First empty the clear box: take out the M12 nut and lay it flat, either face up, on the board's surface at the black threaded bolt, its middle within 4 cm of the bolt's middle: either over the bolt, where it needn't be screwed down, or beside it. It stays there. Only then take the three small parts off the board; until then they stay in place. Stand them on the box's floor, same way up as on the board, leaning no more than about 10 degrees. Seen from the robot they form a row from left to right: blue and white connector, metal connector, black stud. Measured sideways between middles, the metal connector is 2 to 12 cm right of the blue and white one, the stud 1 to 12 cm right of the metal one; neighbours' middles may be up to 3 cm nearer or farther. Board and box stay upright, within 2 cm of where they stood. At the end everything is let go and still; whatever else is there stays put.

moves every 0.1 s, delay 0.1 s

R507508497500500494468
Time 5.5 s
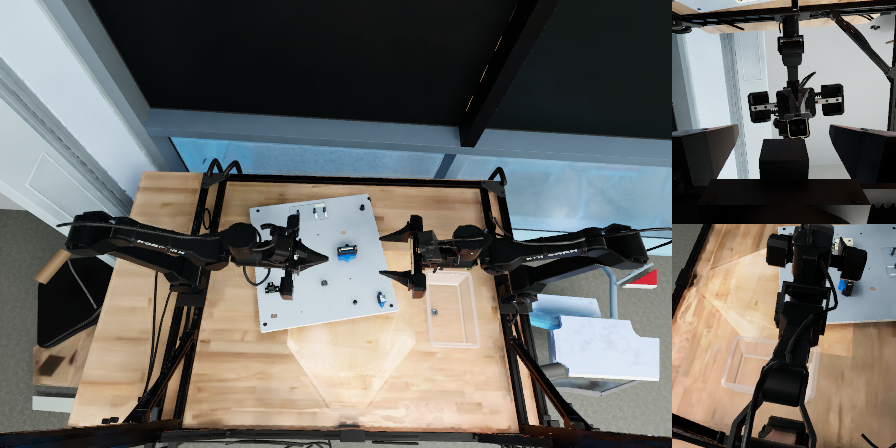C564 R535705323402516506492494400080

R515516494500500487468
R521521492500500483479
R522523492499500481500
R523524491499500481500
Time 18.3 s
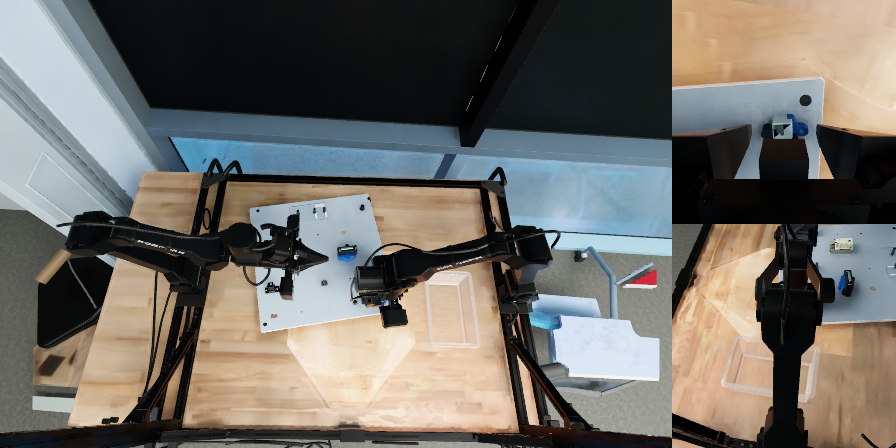C564 R544759312493600500511501401057

R500503499
R500500500
hold
hold
R500500500500500501460
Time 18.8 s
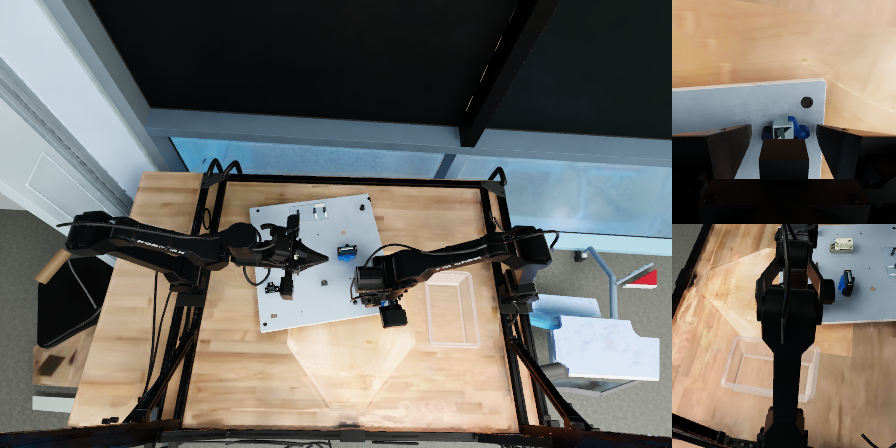C564 R544759312494600500511501401057

R500500500500500500460
R500500500500500500460
R500500500500500500460
R500500500500500500460
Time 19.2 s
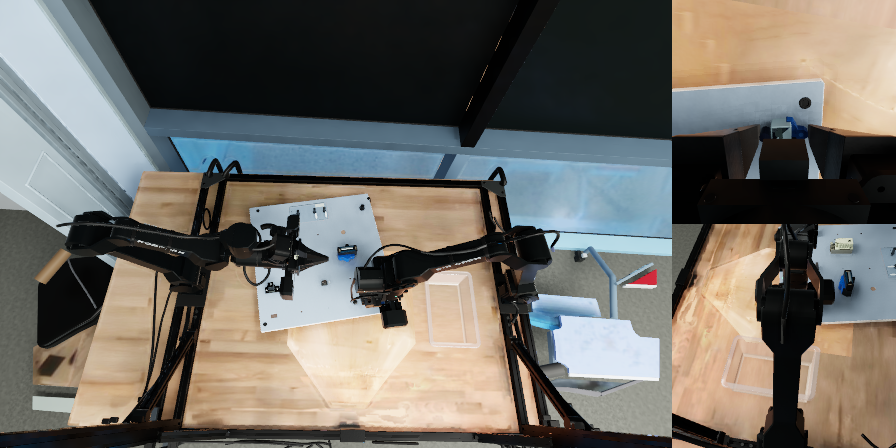C564 R544759312494600500511501401041

R500500500500500500460
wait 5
R500493500
R500486500
R505478499
R511474497
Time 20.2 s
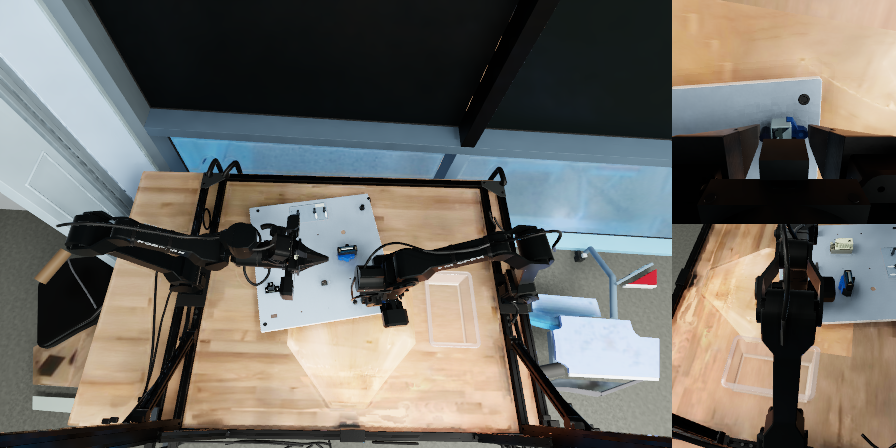C564 R545756312494600500511501401042

R522481495500502500490
R530490492500504500490
R535497490500504500490
R535497491500504500490
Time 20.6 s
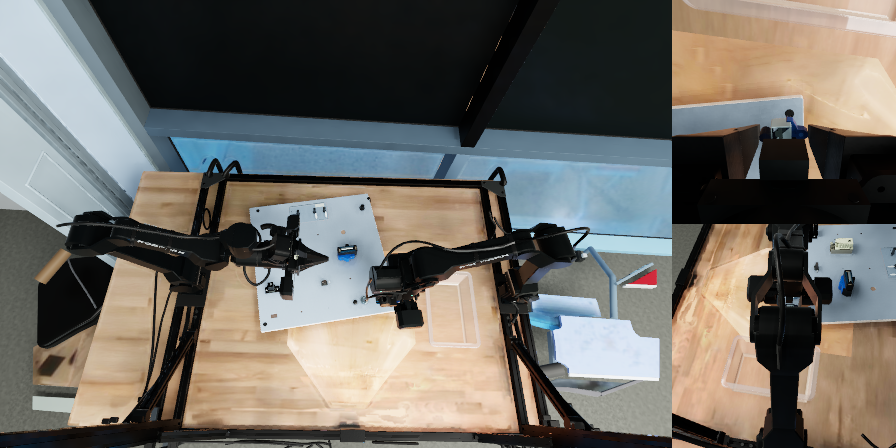C564 R554749309493600501508501400042

R535498491500504500490
R534497490499504500490
R535498490499503500490
R535497491500504500490
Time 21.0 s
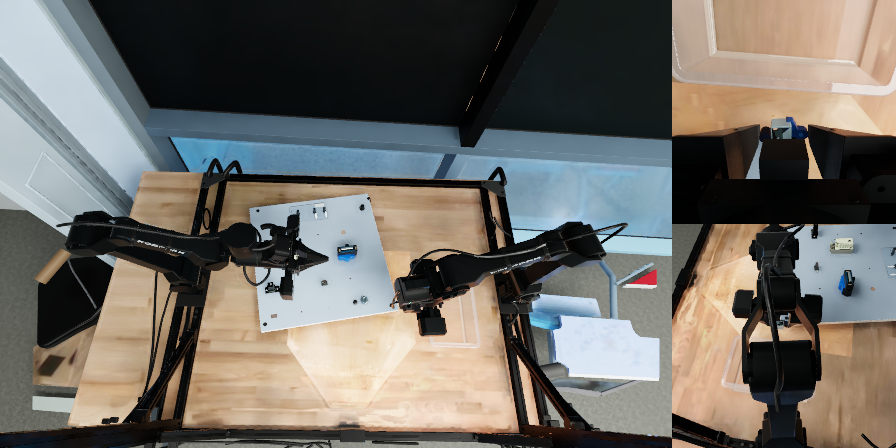C564 R567748305493600501503501400042

R536499491500504499490
R535499491500504500490
R532507491499503500490
R530515491500503500490
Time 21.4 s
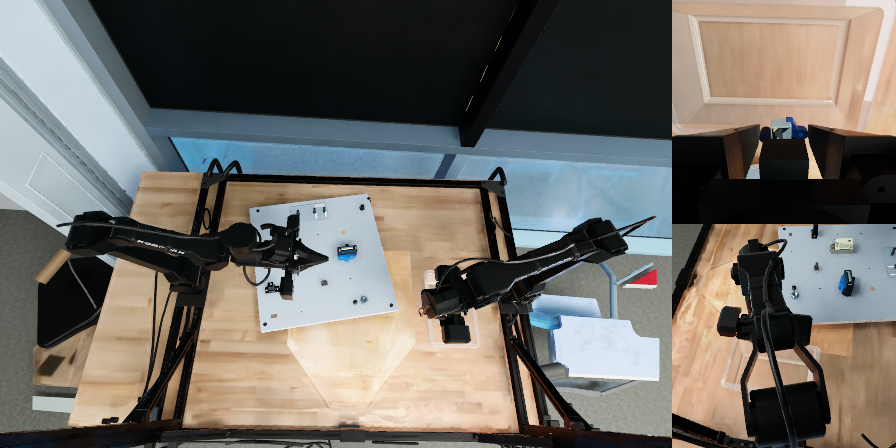C564 R581747301493600501498501400041

R520525495
R510527497
R504521499
R502518499
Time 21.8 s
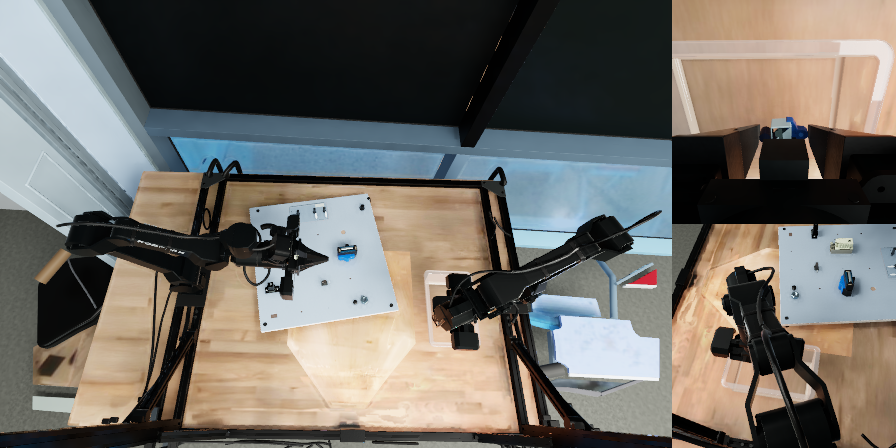C564 R588756299492600502495502400041

R500516500
R500515500
R500512500
R500510500
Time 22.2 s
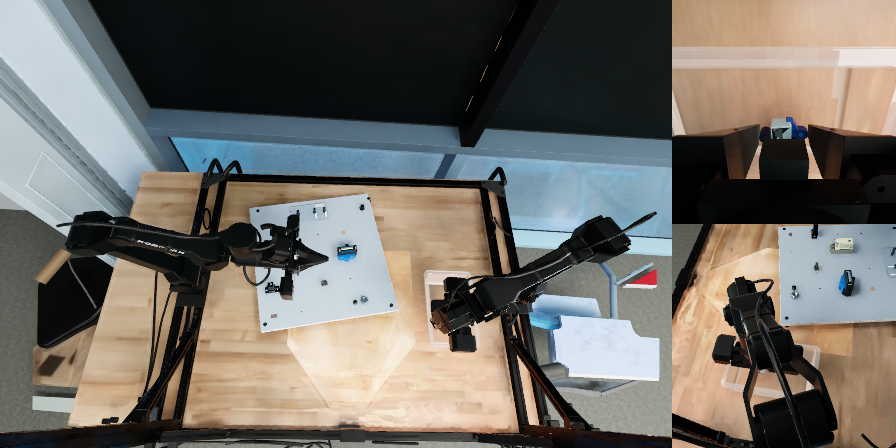C564 R588762298492600502495502400042

R500505500
R500504500
R501506500
R500507500
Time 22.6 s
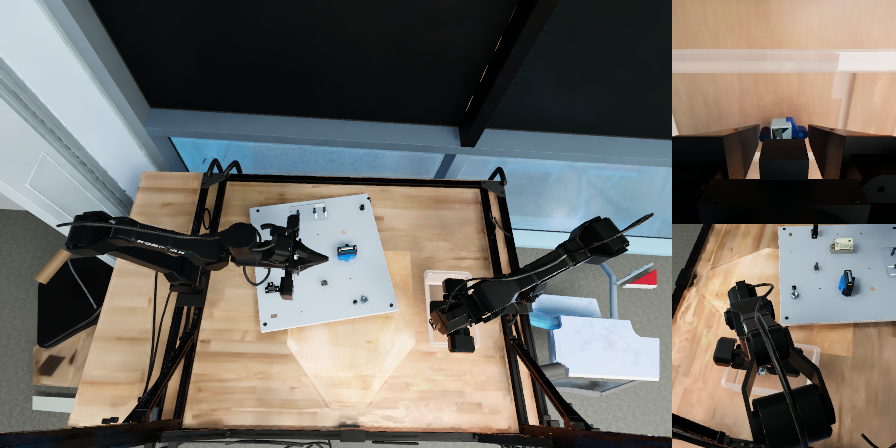C564 R588764298492600502495502400041

R500507500
R500506500
R501504500
hold
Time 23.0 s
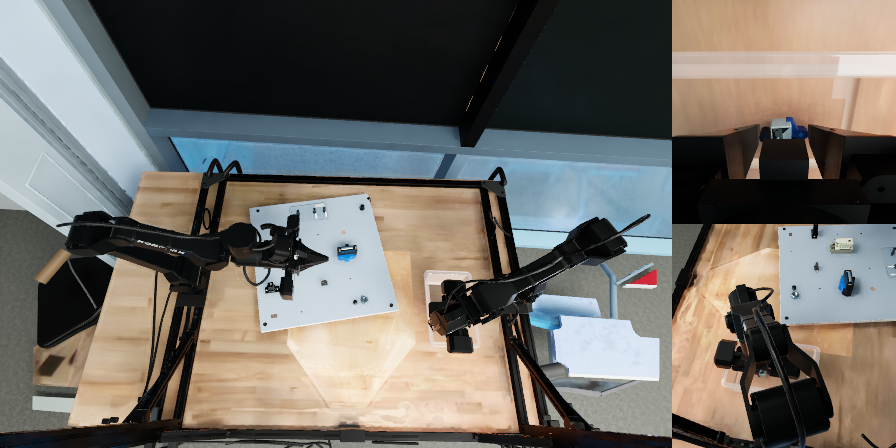C564 R588766298492600502495502400042

hold
hold
R500500500500500499514
R501500501500500499507
R500499500499500500505
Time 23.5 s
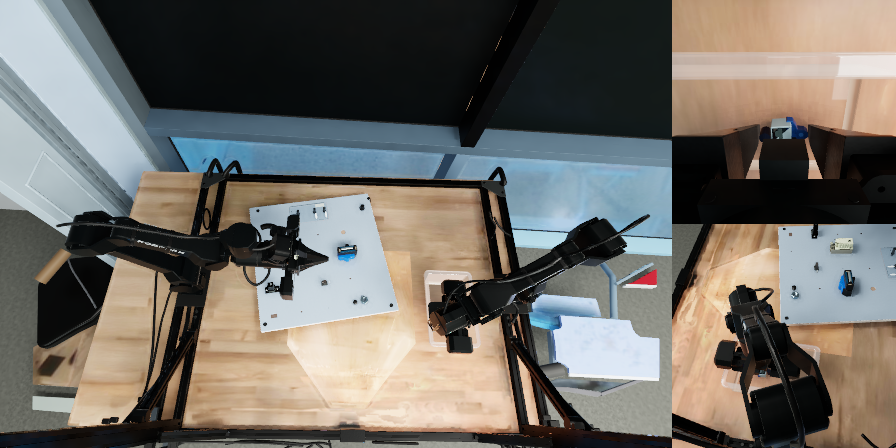C564 R589767298493600502495502400046

hold
hold
hold
hold
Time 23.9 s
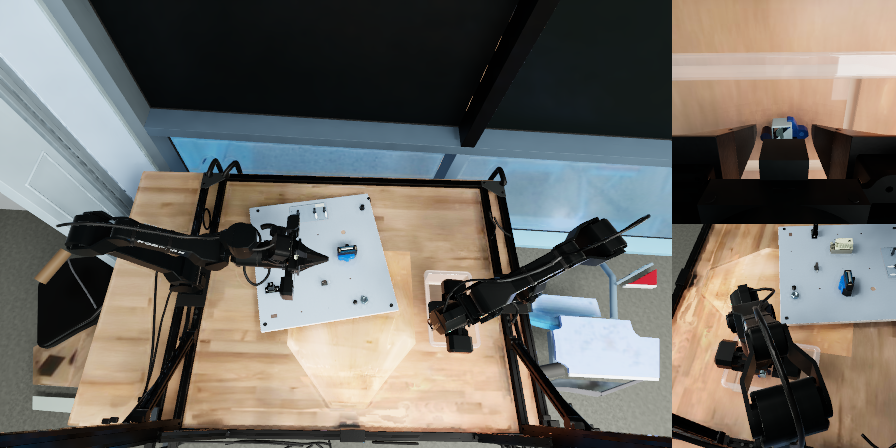C564 R589767299493600501495501400048

R500485500
R500469500
R498460501
R497459502
R486467505500500503500
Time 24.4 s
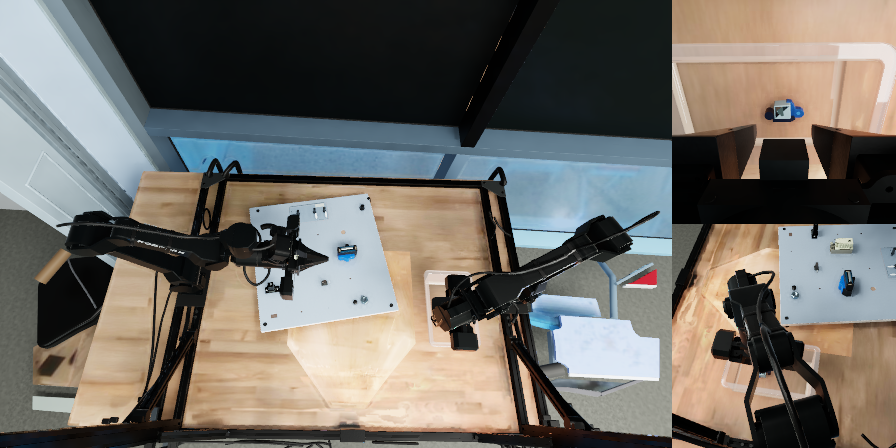C564 R588755299493600501495501400048

R477476507500499505500
R469487509500498507500
R466495510500497508500
R465500511500497508500
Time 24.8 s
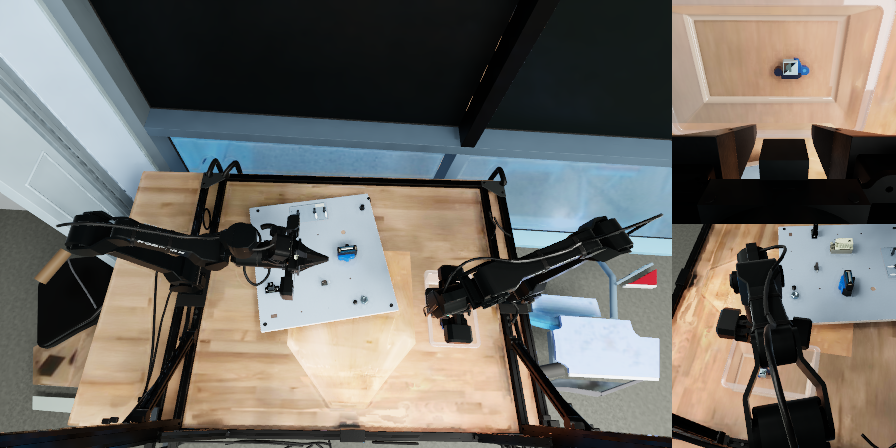C564 R578746302486599501497500400048

R464500510499498508500
R464500510499498508500
R465500510500498508500
R465500510500498508500
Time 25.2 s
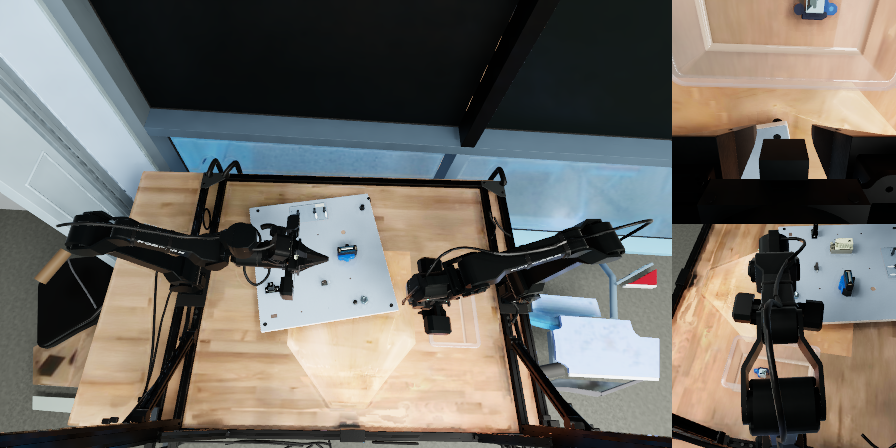C564 R564747307475597500500500400048

R465499510499498508500
R465500510499497507500
R465500510500497507500
R464500510500498508500
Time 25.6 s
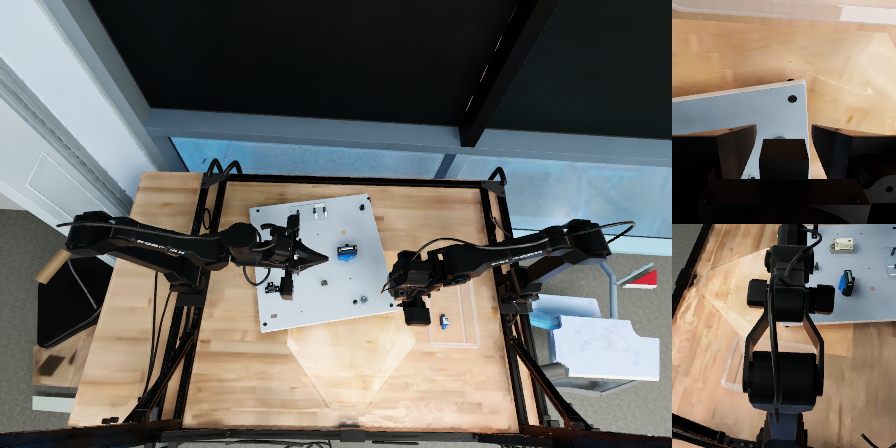C564 R550747311465594498503499400048

R464500510499498508500
R465500510499498508500
R465499510500497508500
R465499510500498508500
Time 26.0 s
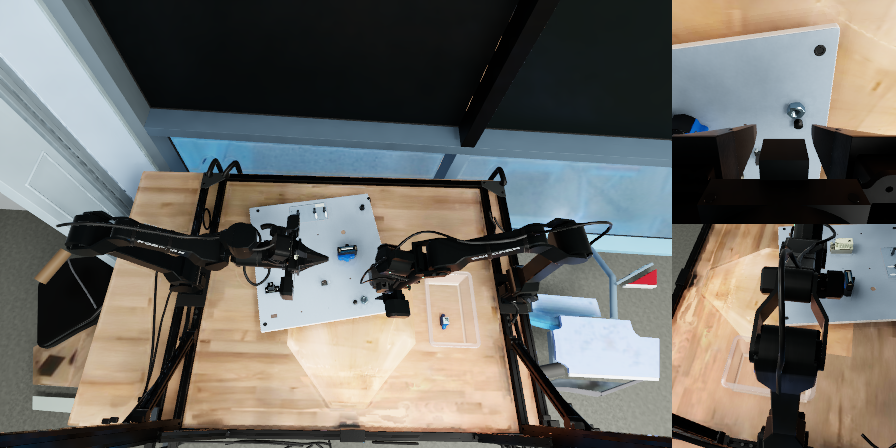C564 R537748316455589497506499400048

R465500510499498507500
R465500510499498507500
R466500510499497507500
R479500506500498505500
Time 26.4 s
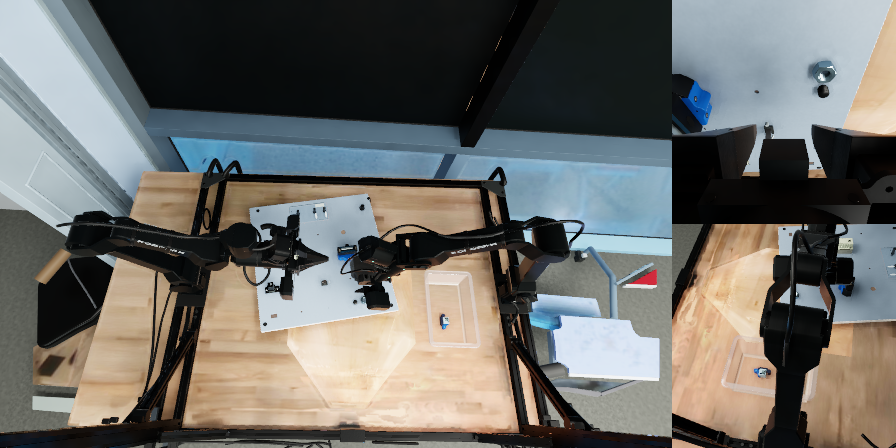C564 R523748321447584495509499400048

R482500504500499505500
R481502504500499505500
R480502505499498505500
R487500504500499503500
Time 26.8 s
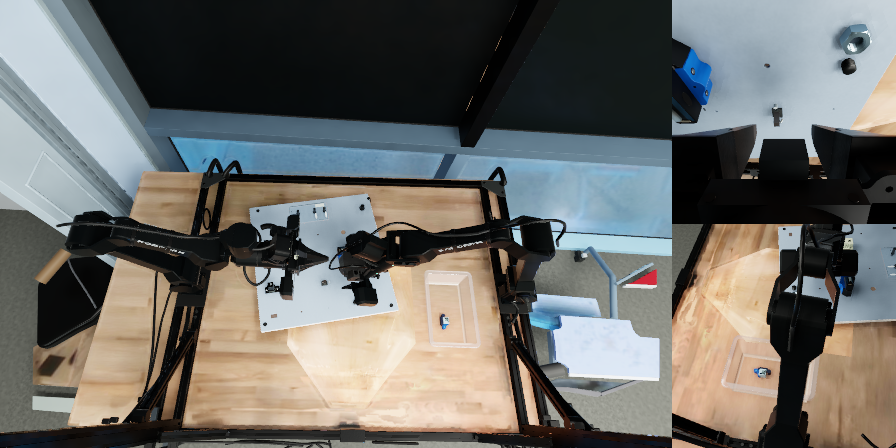C564 R515749323441580494511500401048

R491503501
R492506499
R492507499
R493505501
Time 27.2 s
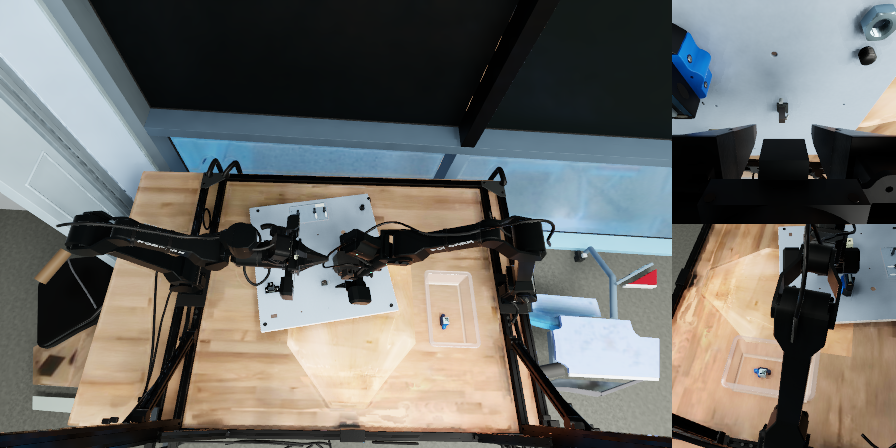C564 R511750324440579493511500401048

R494504500
R495503500
R495503500
R494503500
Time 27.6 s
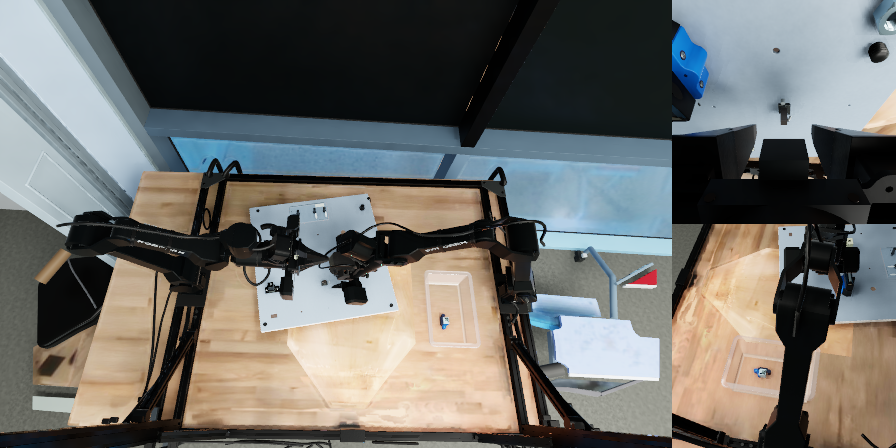C564 R509752324440579493511500401048

R497503500
R498501501
hold
hold
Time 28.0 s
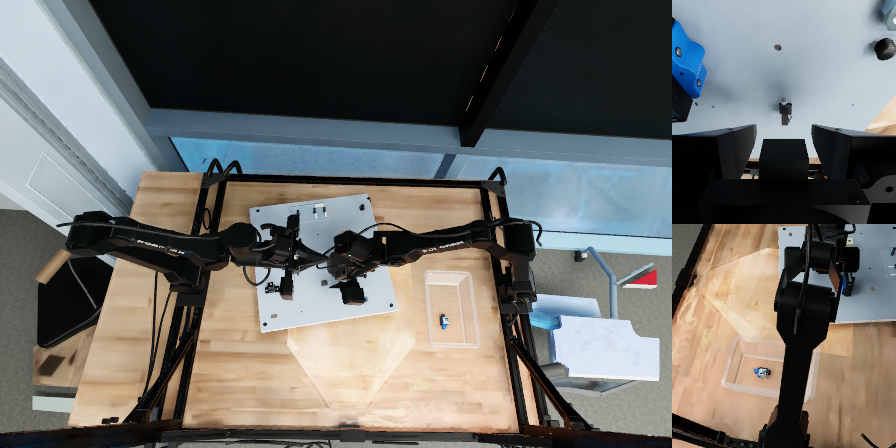C564 R507753324440579493511500401048

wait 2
R497503499499500500478
R495507499500500500478
R494507499500499501486
R495505499
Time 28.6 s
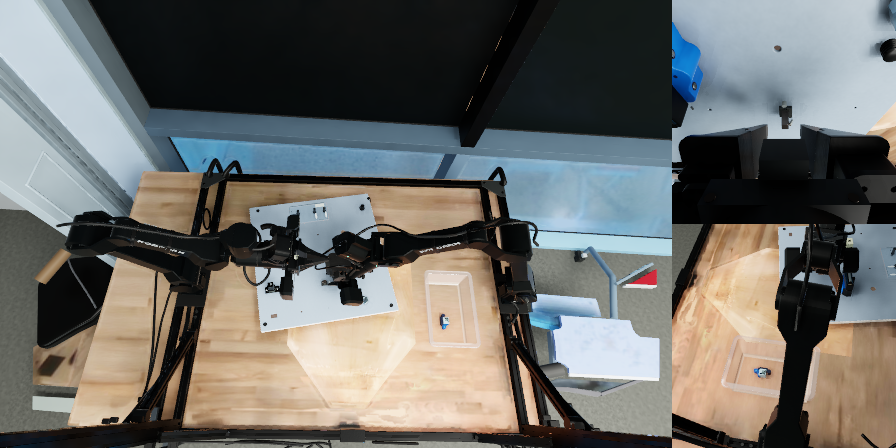C564 R506754324439579493512500401027

R496504499
R497503499
R497504499
R496505500
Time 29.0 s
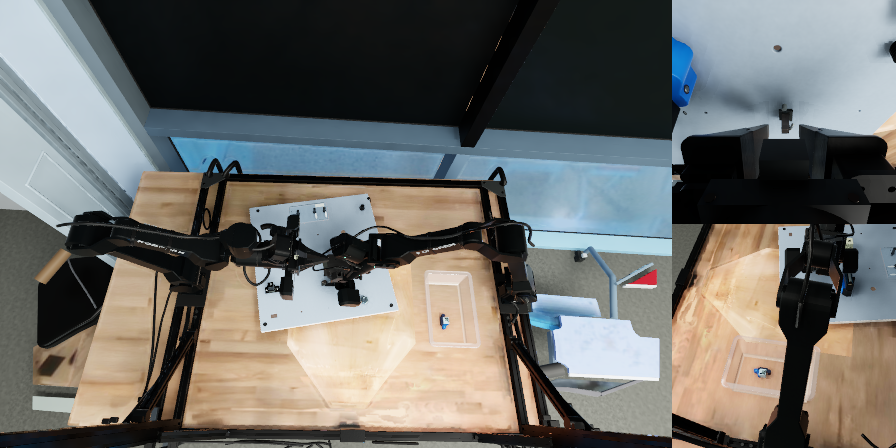C564 R505756324439579493512500401026

R497504499
R498501499
hold
hold
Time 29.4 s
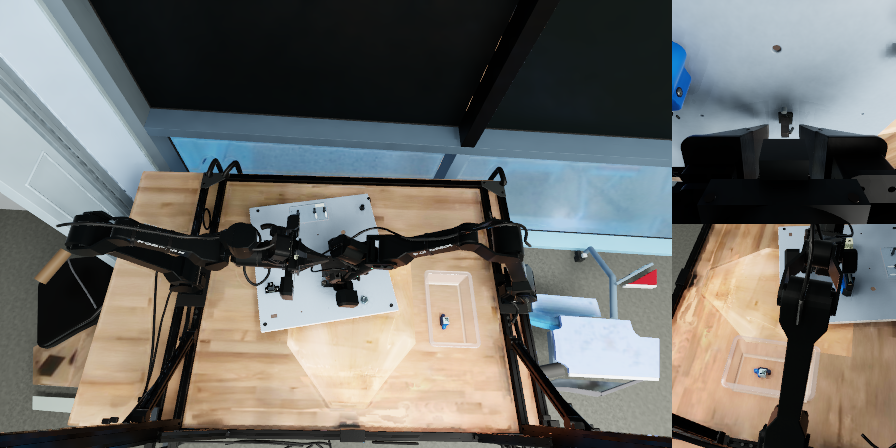C564 R504757324439579493512500401026

hold
hold
R500500500500500500474
R500501501500500500474
R500501501500501500486
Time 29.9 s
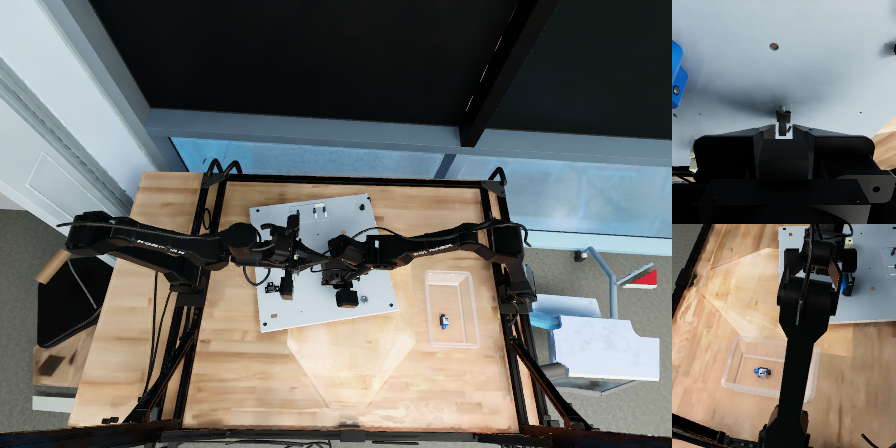C564 R504757323439579492513500401012

R500500501500501500489
R500500501500500500489
R501501501500500500489
hold
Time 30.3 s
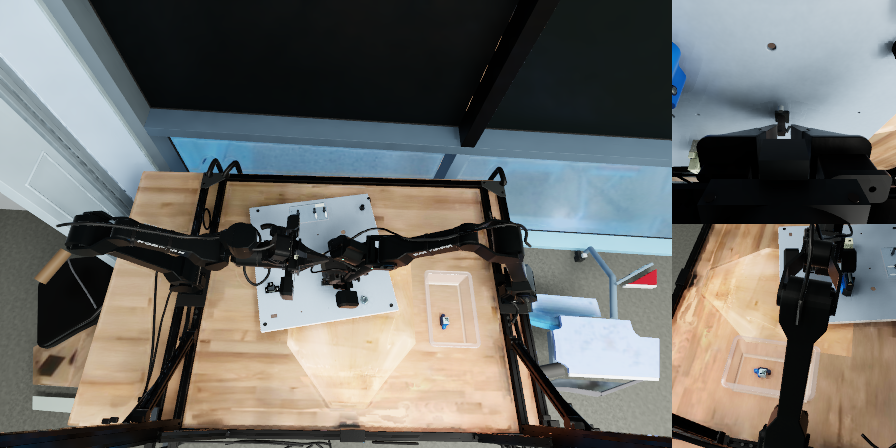C564 R504757323439579492513499401011

hold
hold
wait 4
R500495500
R500490499
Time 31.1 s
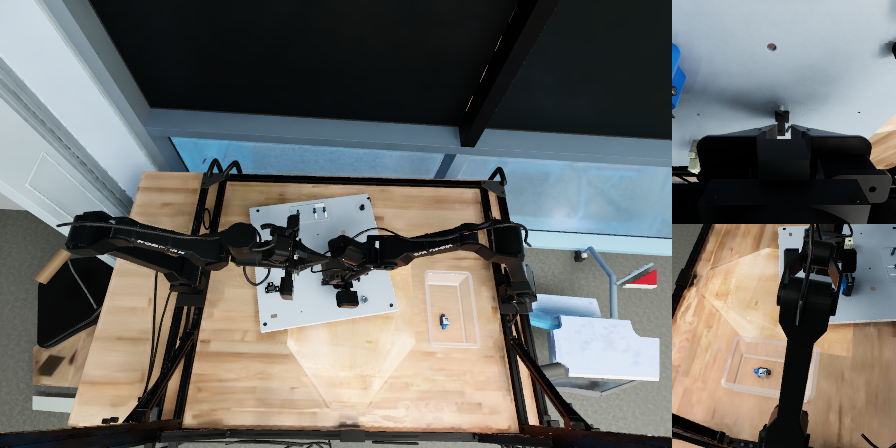C564 R504757323439579491513499401011

R502489501
R504489501
R513488500
R521486500
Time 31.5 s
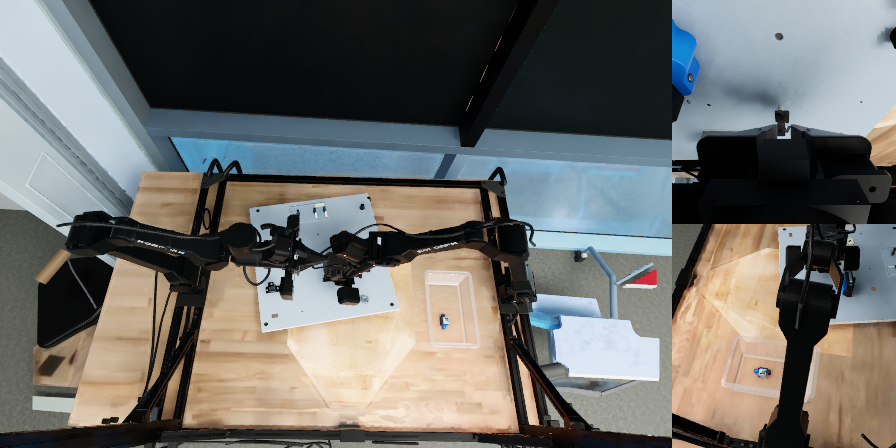C564 R505754325439579493511500401011

R528487500500500499490
R532489498
R534494495500501497490
R534498492500502497490
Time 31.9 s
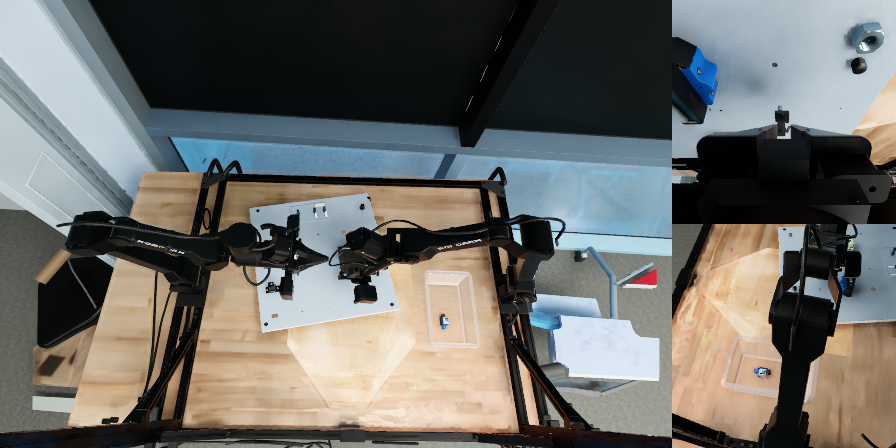C564 R517749324440580494511500401011

R534500493500502497490
R534499493500502497490
R534499492500502497490
R535500492500502497490
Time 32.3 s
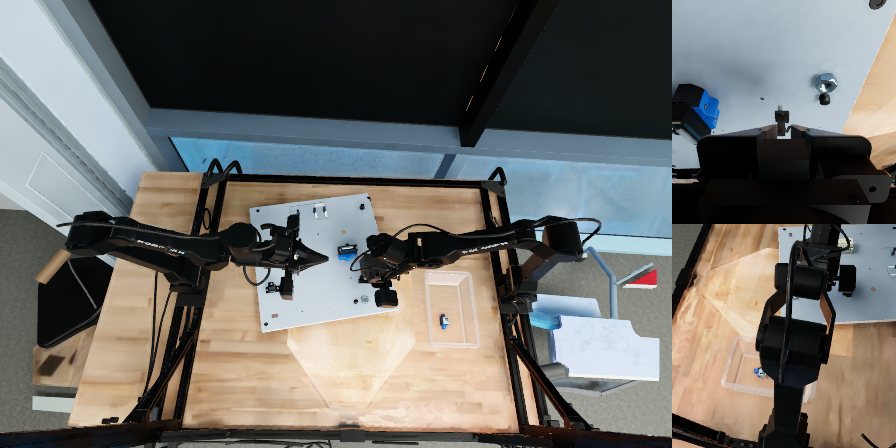C564 R530748321443582496508500400011

R534499492499502497490
R534499493499502497490
R534499493500502497490
R534499493500502497490
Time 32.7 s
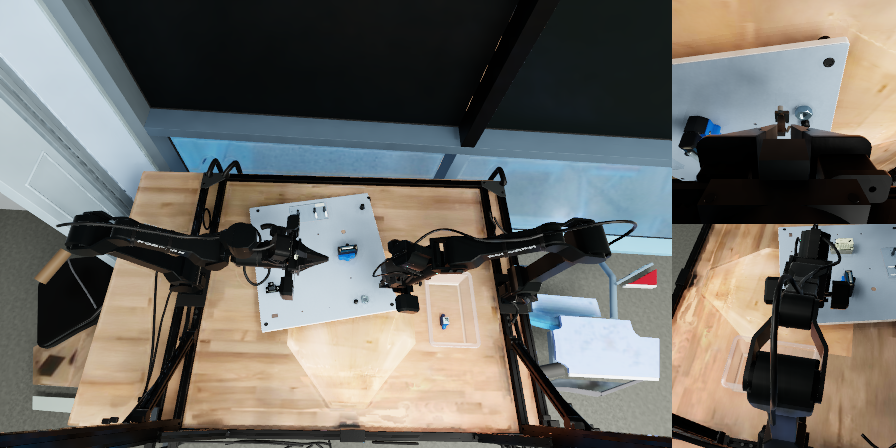C564 R544747318447585497504500400011

R534498493500502497490
R535499492500502497490
R534499493500502498490
R534499493500502498490
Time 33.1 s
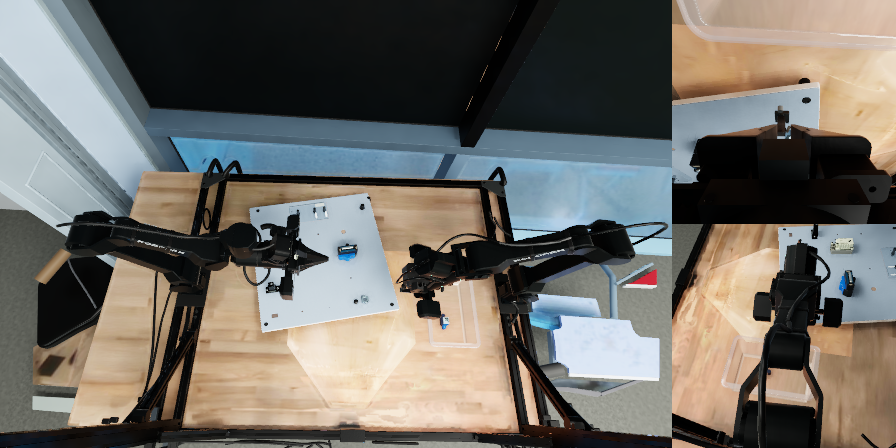C564 R558747315450587500501500400011

R534499493499502497490
R535499493499502497490
R535499492500502497490
R535499492500502497490
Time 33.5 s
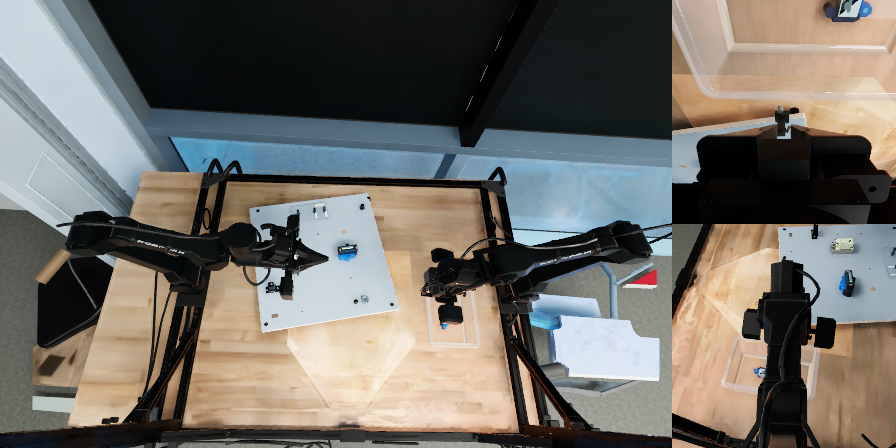C564 R572746312454589501498500400011

R532506493500502497490
R530512494499502497490
R522521495
R513524496
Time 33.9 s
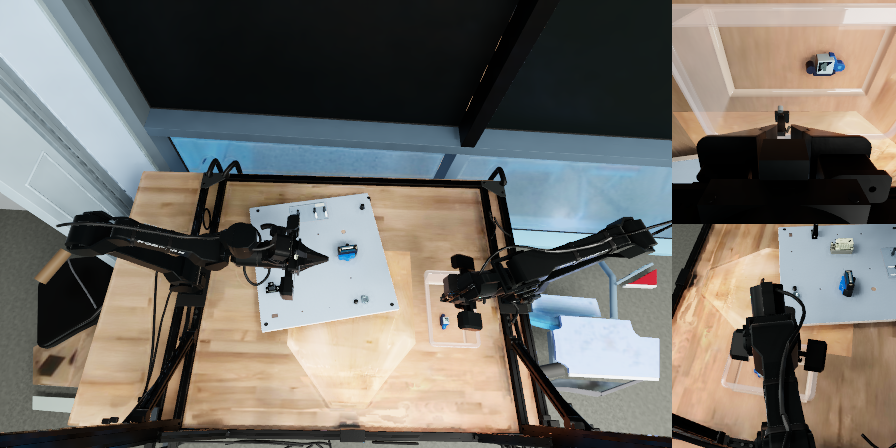C564 R584749310457590503495500400011

R506519497
R503515498
R501514499
R499513498
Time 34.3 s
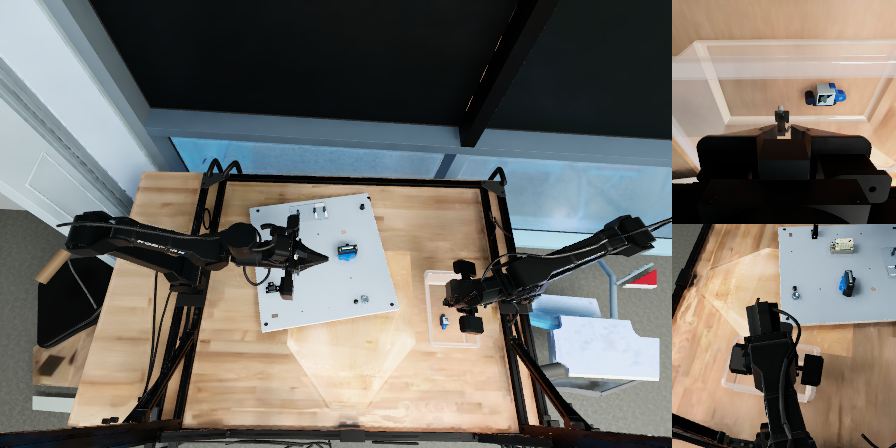C564 R587757309457590503494500400011

R499510499
R499508499
R500505498
R500504498
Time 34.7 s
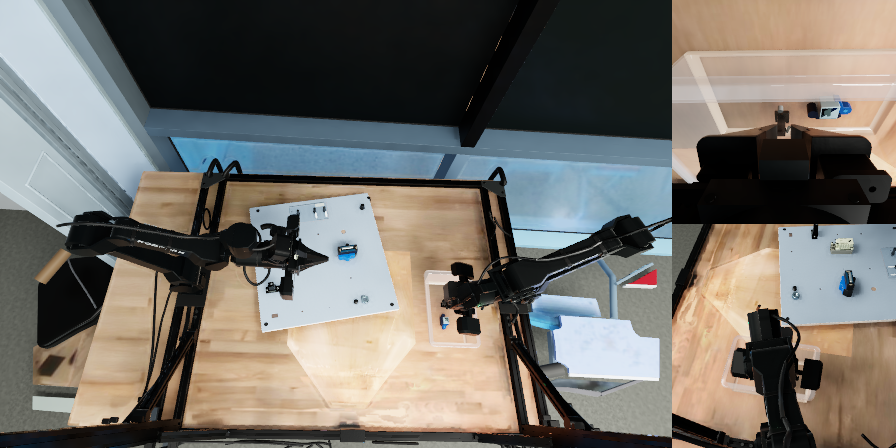C564 R587761309457590503494500400011

R499504499
R499505499
R500505498
R500505499
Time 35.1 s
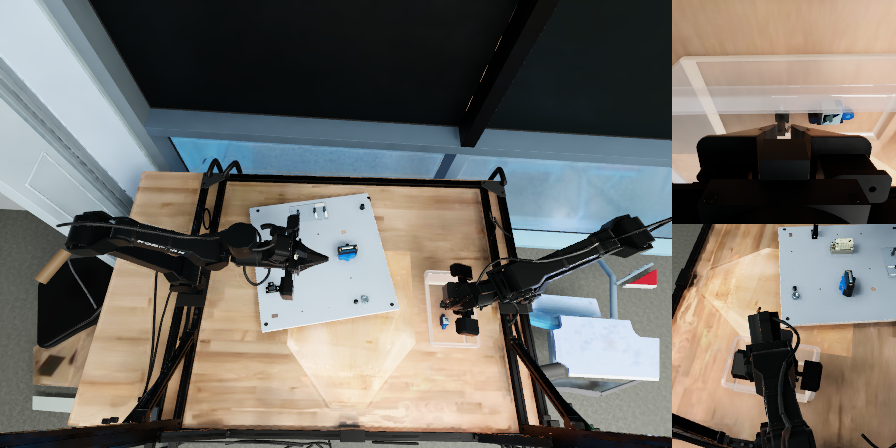C564 R587763309457590503494500400011

R500503499
hold
hold
hold
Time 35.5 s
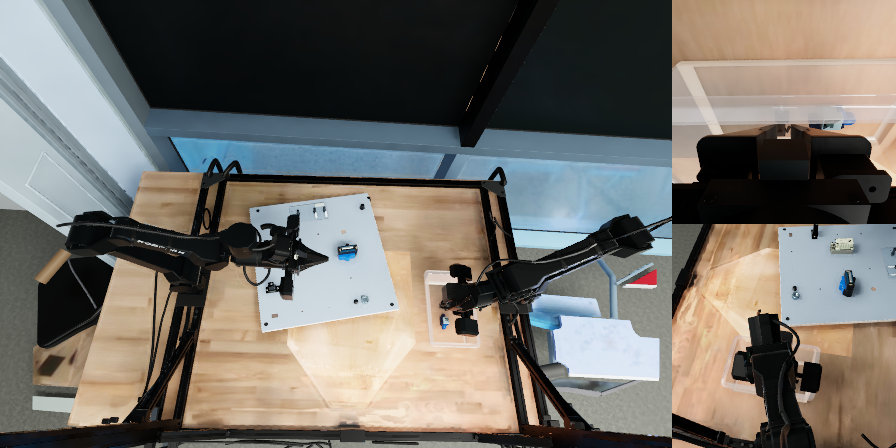C564 R587764309457590503494500400011

hold
R500499499500500500514
R500499499500500500509
R500500499500500500507
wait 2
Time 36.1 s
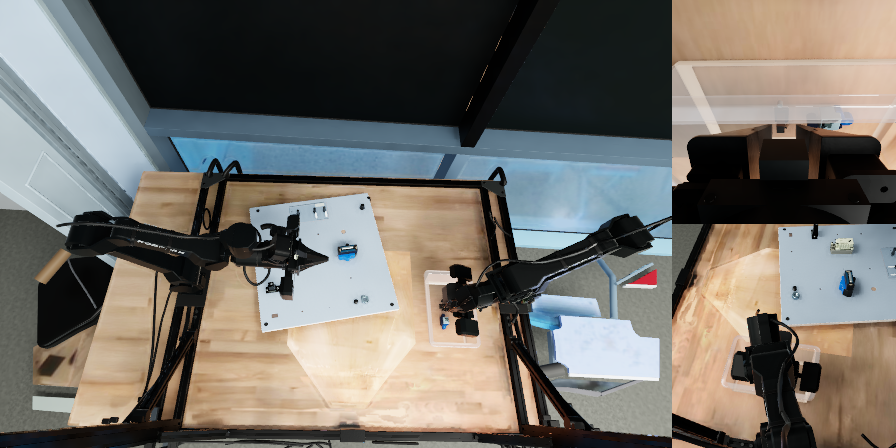C564 R587764309457590503494500400020

hold
R500485500
R501470500
R497461503
R495462506
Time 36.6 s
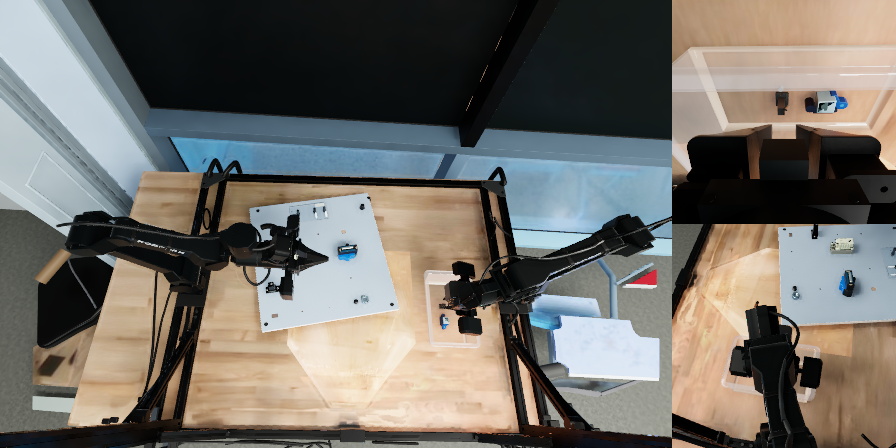C564 R587757309458591503494500400020

R489471514500500498500
R485480520500501497500
R481490525500502496500
R480496526500501496500
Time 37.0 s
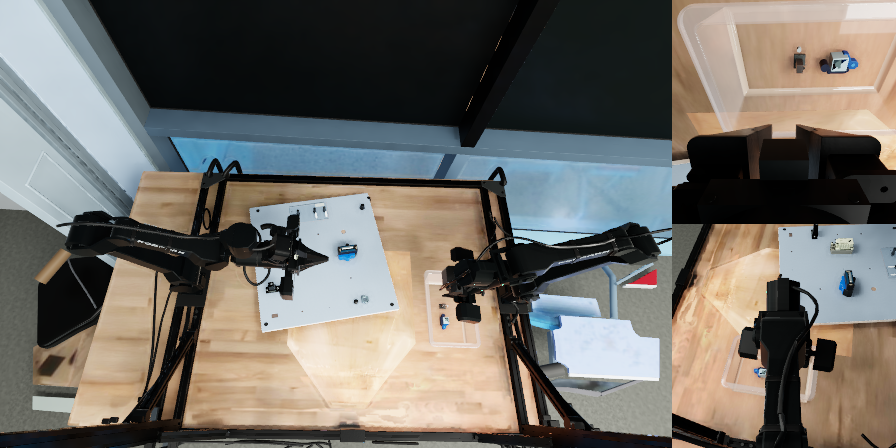C564 R583747315460592503493500400020

R479499527500501496500
R478499527500501497500
R478499527500502497500
R479500527501502497500
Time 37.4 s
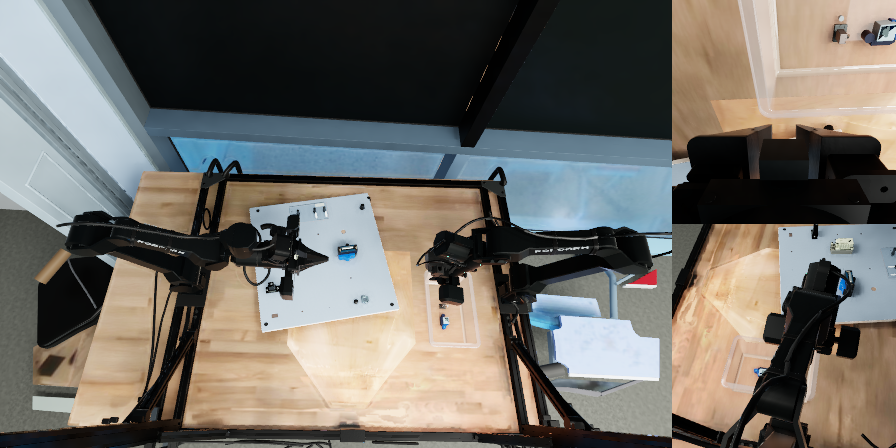C564 R575746327466594503490500400020

R478499527501502497500
R479499527500502496500
R479499528499501496500
R479500527500501497500
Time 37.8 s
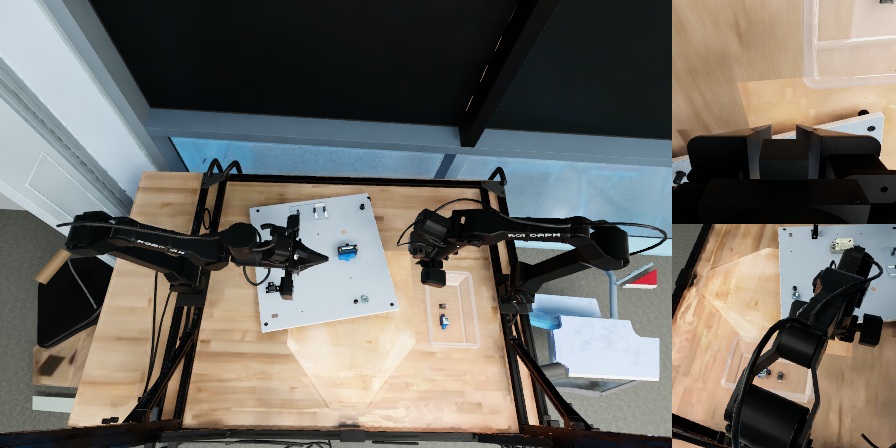C564 R567747338471596504487500401020

R479499527500502497500
R479499526500502496500
R479499527500501496500
R479500527500501496500
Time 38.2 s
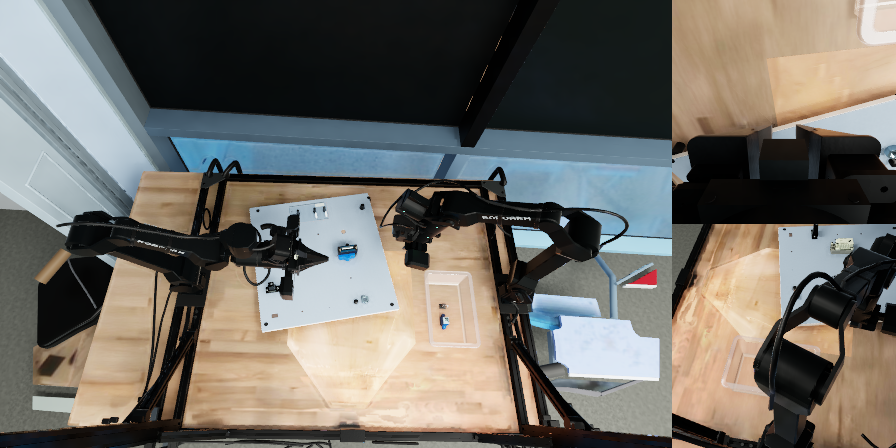C564 R559747349476597504485500401020

R479499528500502497500
R479499528500502497500
R479499527500502497500
R479499527500502496500
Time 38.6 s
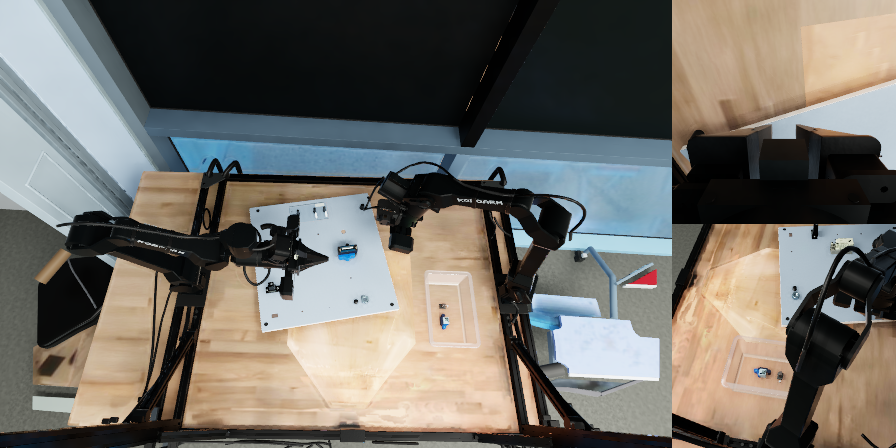C564 R551747360481598504483500402020

R479498527500502496500
R479498527500501496500
R479499527500501497500
R480499526500502497500
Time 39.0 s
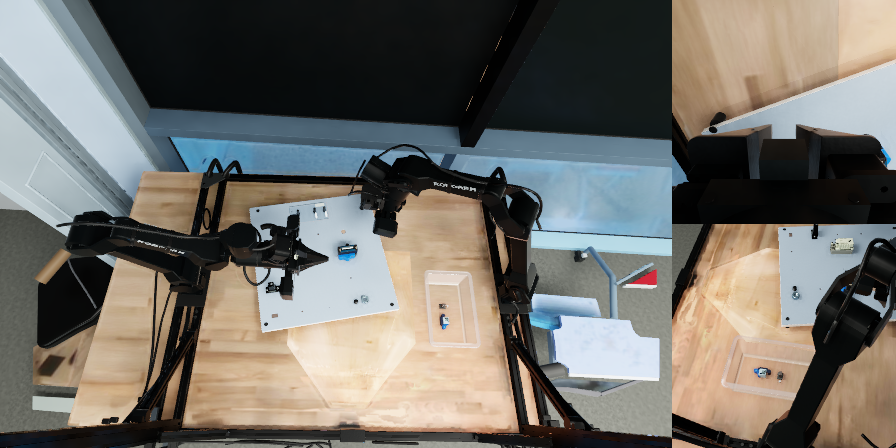C564 R543747371486599504480501402020

R488499516
R489500514500501498500
R488501515499501497500
R488500515500501497500
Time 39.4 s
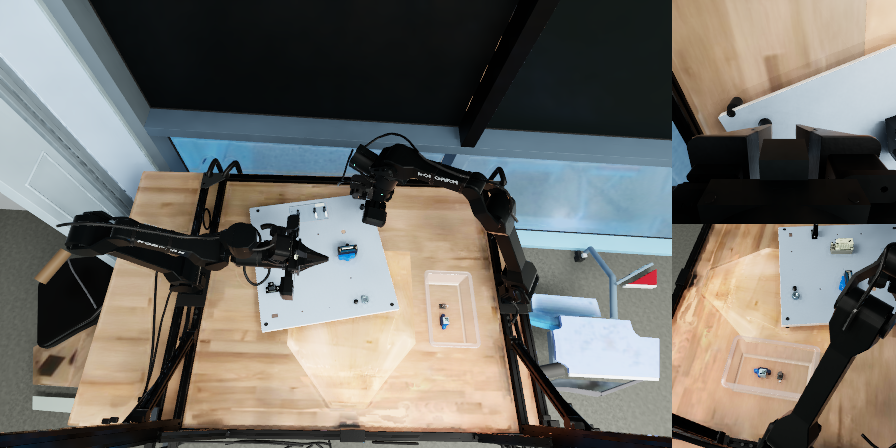C564 R537747379490599503479501402020

R492500510
R494504506
R496507504
R497508504
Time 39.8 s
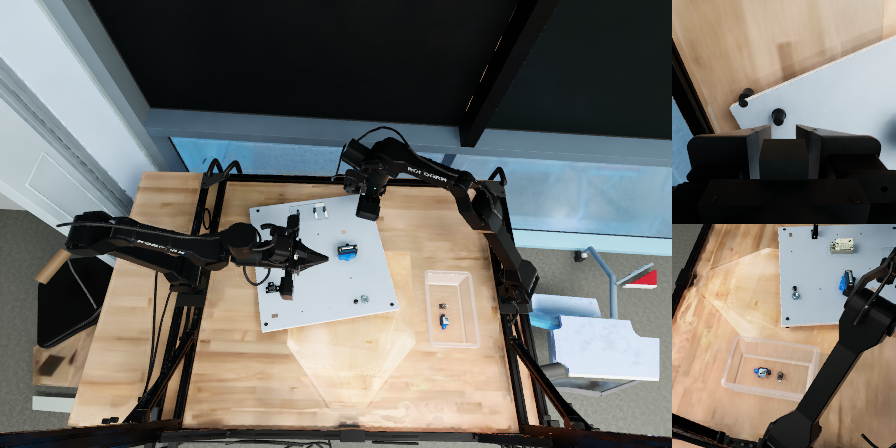C564 R535749383492600504478502403020

R497506503
R497505503
R497505502
R497505503
